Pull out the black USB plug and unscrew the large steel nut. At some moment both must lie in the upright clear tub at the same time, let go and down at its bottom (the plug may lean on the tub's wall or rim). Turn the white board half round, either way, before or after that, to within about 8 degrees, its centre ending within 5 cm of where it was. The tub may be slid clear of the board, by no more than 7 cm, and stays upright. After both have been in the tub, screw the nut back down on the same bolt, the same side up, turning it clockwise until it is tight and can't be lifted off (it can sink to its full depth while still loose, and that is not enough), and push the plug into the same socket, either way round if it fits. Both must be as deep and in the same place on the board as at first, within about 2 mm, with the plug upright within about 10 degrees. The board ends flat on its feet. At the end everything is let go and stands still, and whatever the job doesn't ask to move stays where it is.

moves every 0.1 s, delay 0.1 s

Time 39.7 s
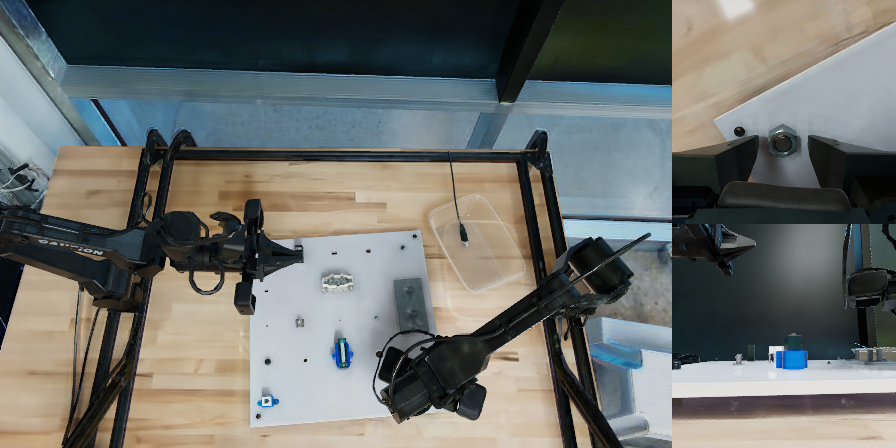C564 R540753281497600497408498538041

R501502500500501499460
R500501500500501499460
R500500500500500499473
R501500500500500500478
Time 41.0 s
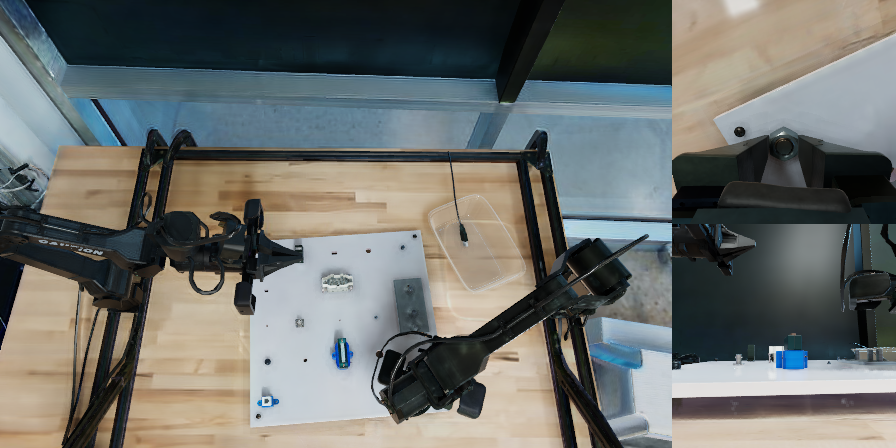C564 R540754281498600496401499514023

R500500500501452501490
R499500500501451501490
R500500500502451501490
R500500500502452501490
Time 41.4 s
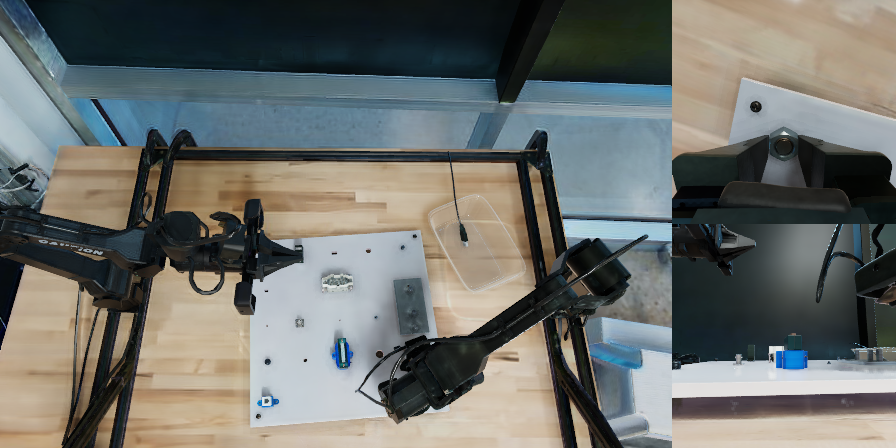C564 R541754280501600496414499448023

R499500499501452501490
R498499500501471501490
R499499500500490500490
R499497499
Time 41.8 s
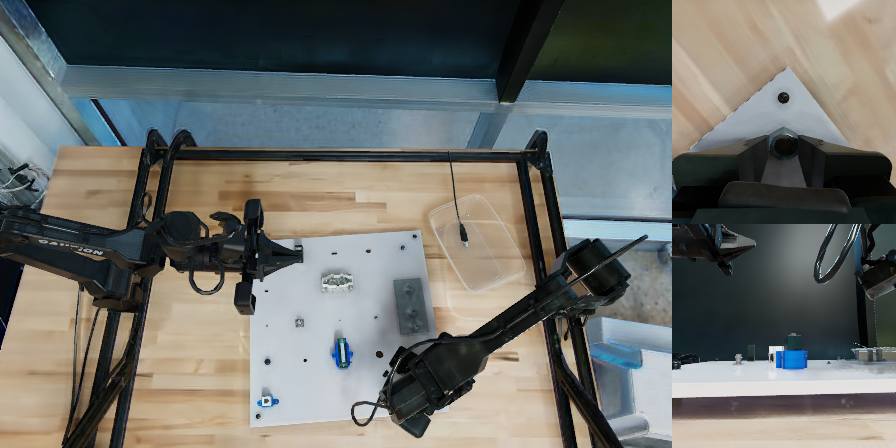C564 R541753280502600497443499418023

R499494499
R499493499
R498491500
R498491500
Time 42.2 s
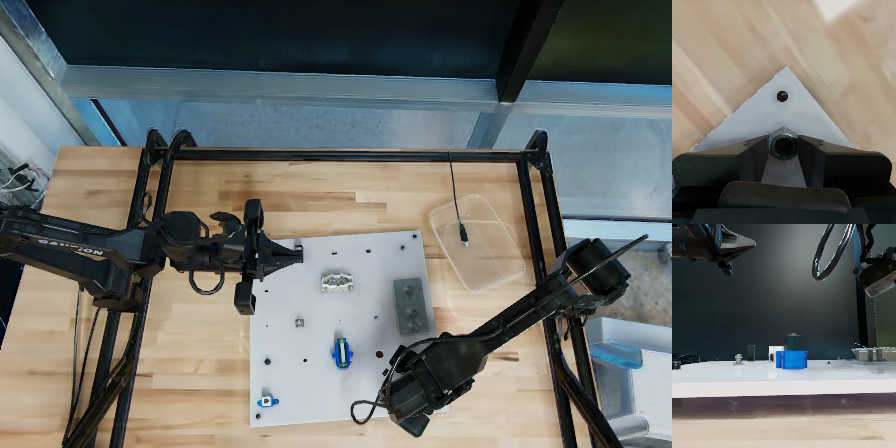C564 R541751280503600497443499418023

R498492500
R499495500
hold
hold
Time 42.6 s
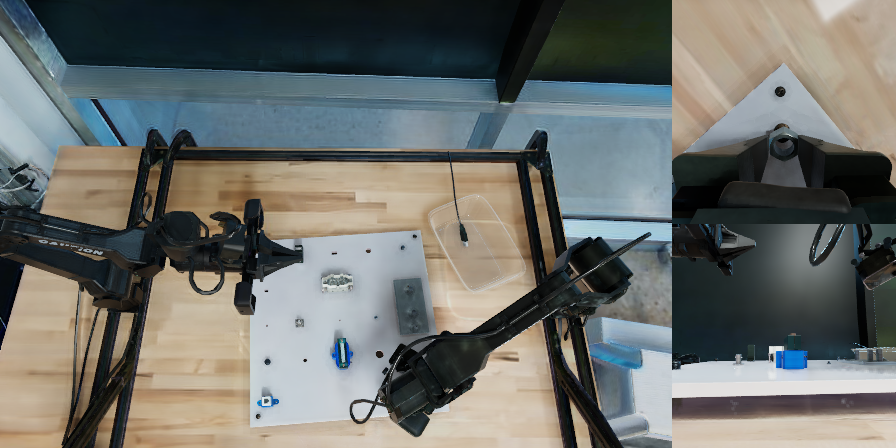C564 R540749280502600496443498418023

hold
R509485516500505501490
R518473532500509501490
R520478538500510500490
R519490535501509500490
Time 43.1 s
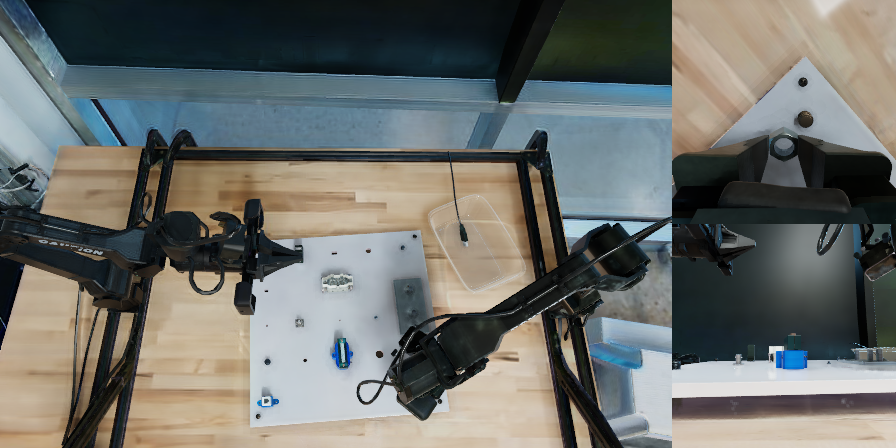C564 R546742290501600496435498424023

R516496529501508500490
R516498529500508500490
R517500531500508500490
R518501533500508500490
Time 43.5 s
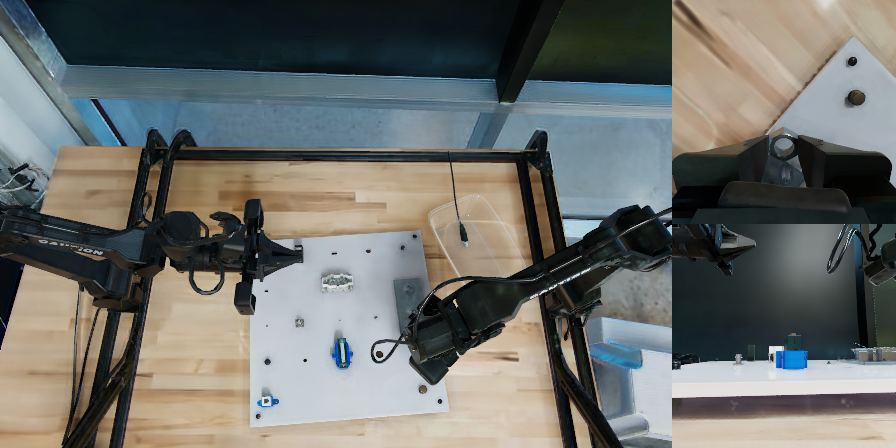C564 R552741302501600497427498432023

R511500520500505500490
R512500520500505500490
R515500526501506500490
R518501534501508500490
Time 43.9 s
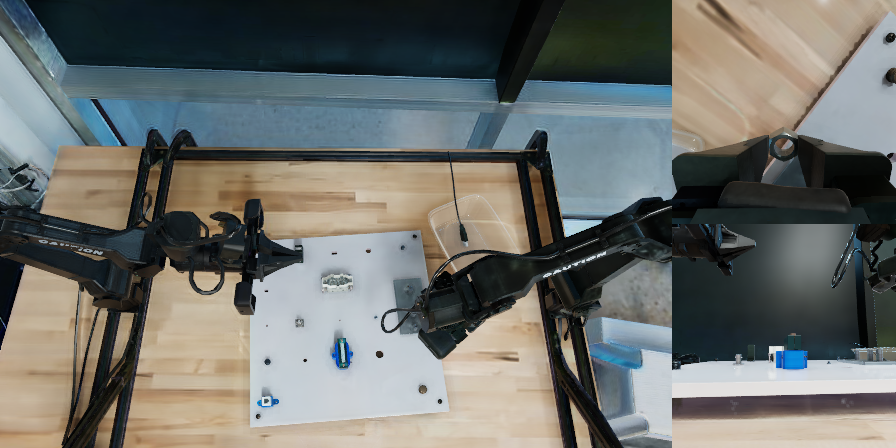C564 R558740312500600497421498438023

R511501520500504500490
R511500520500504500490
R515500526500506500490
R519500534500508500490
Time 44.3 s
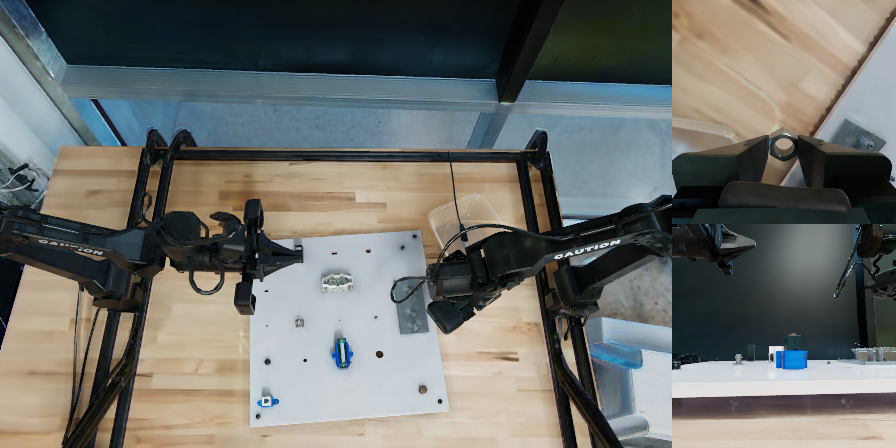C564 R563740321499600497417497445023

R511500520500505500490
R511500520500505500490
R515501526501506500490
R518501533501508500490
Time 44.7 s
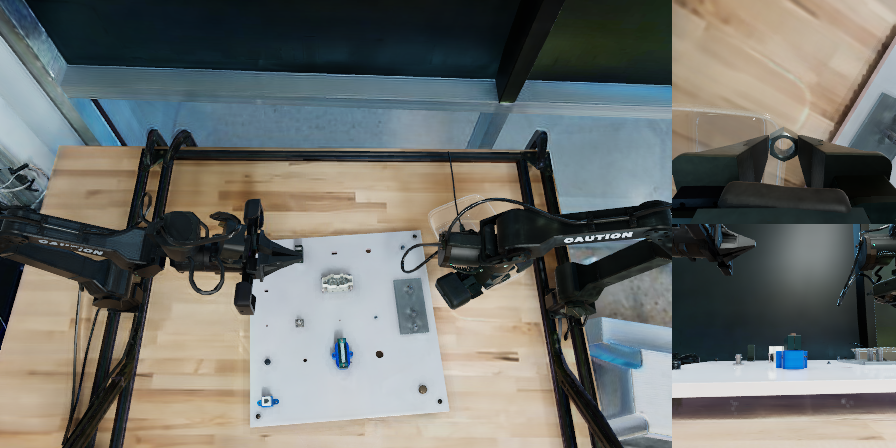C564 R569740331498600497412497452023

R511500520500504500490
R511503520500505500490
R514506526500507500490
R515506528501508500490
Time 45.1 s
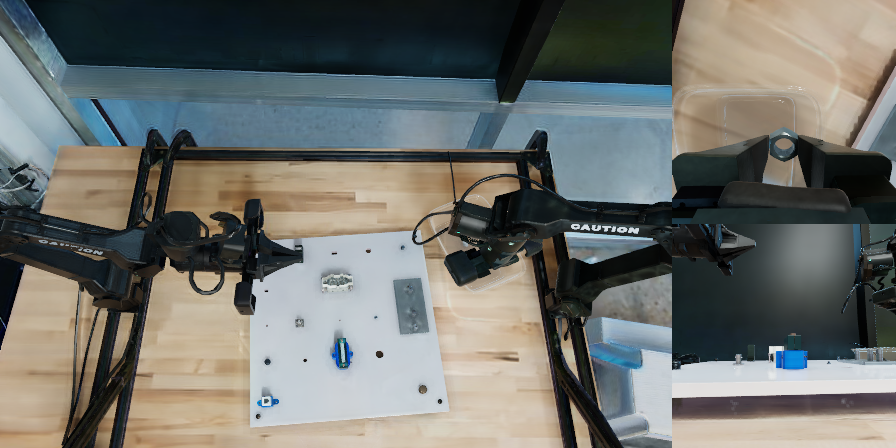C564 R574741341498600497408497460023

R509516517500504500490
R504524509
R502520504
R501516502
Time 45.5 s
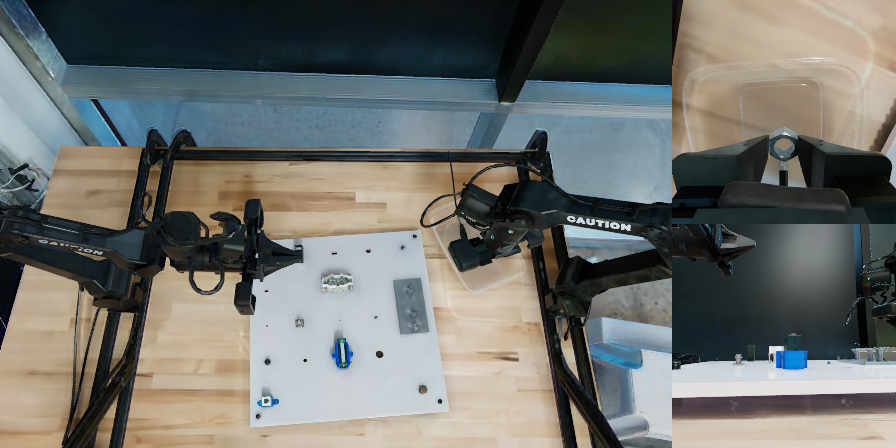C564 R577748346497600498407497463023

R500516500
R500516500
R500513500
R500510500
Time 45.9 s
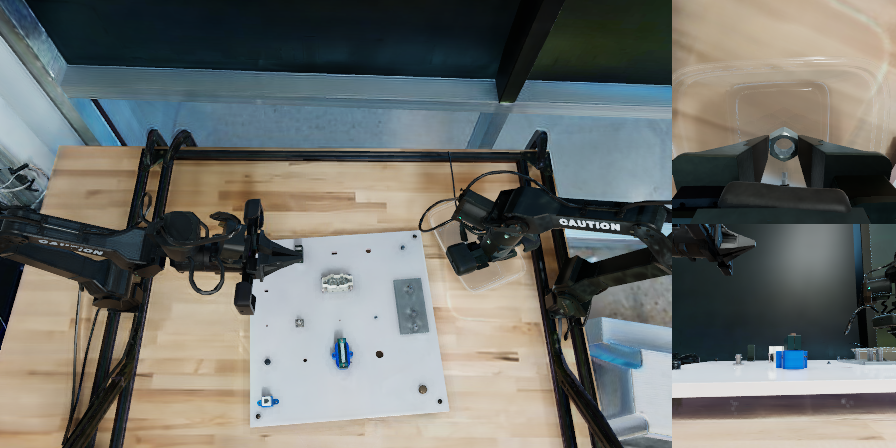C564 R577754346498600498407497463023

R500508500
R500506499
R500505499
R500506500
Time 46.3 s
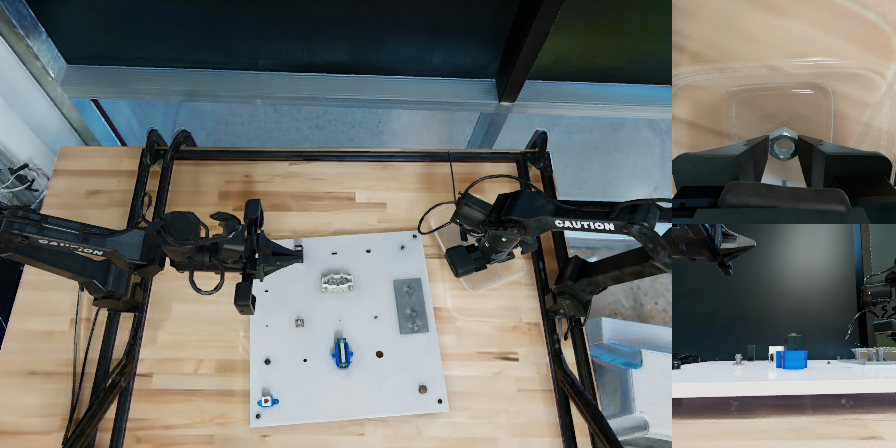C564 R577756346498600498407497463023

R501507500
R501506500
R500504500
hold
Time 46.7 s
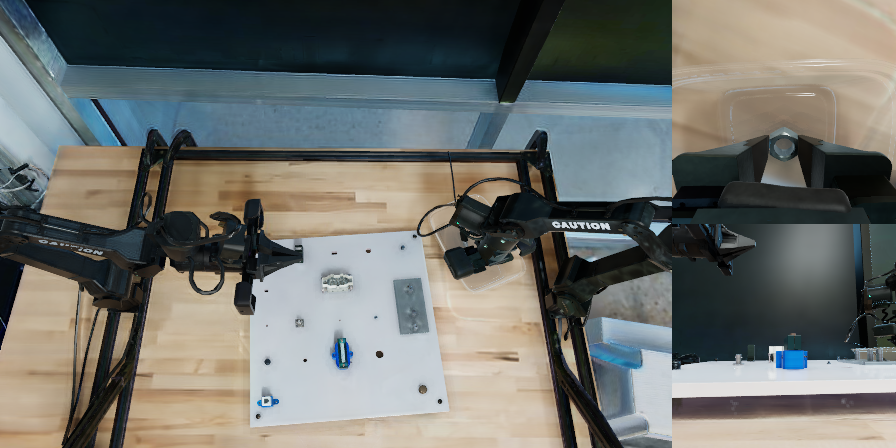C564 R577758346498600498407497463023

R500500500500500500516
R501500500500500499516
R500500500500500500514
hold
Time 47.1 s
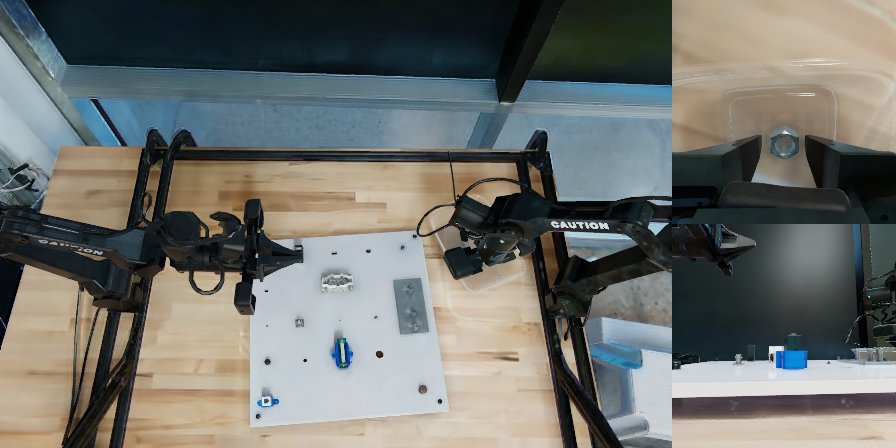C564 R577759346498600498407497463038

hold
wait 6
R500483502
R499467504
R495470514505499501495
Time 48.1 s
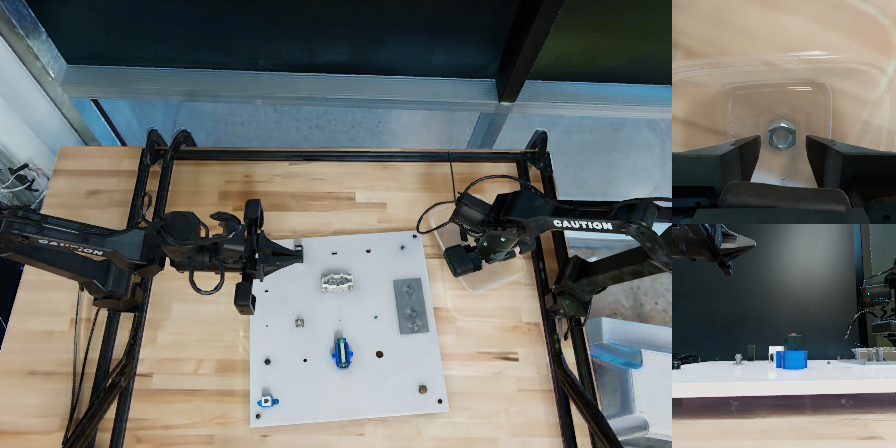C564 R577752347498600498407497464038

R493483520508499502495
R492491521508499503500
R493494518506499502494
R494496515506499502495
